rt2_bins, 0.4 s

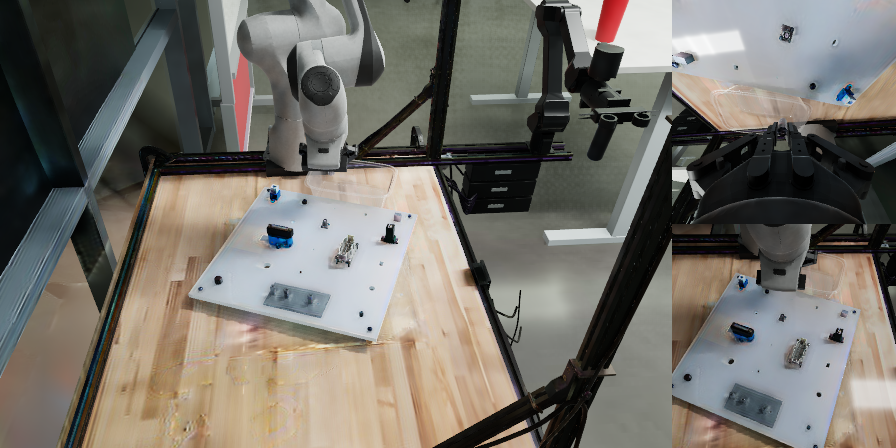R 208 74 132, -53 8 -85, -14 -99 0, 15. Camera 1304 16 845, -78 5 -63, 7 100 0

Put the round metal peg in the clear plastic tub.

0 123 131 127 128 132 130 255
